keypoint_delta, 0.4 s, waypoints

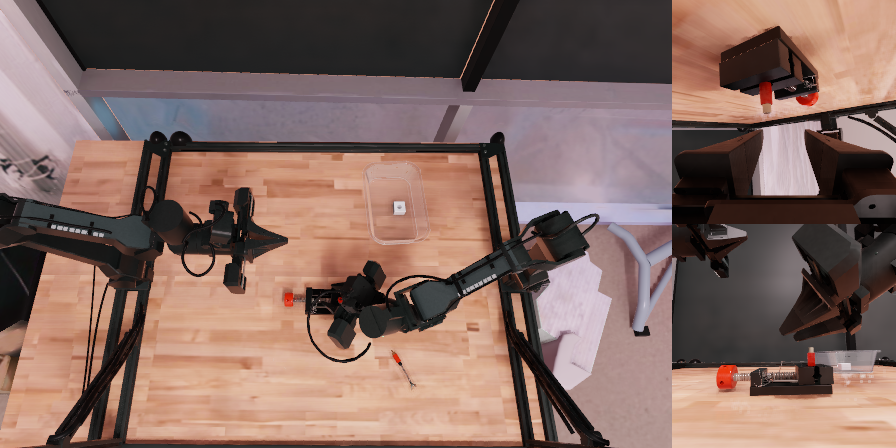R 33 957 243, -76 54 37, -48 -9 -87, 40. Camera 1037, 4 92 40, 100 -4 0

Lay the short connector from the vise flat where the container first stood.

R521534473511456541501465560
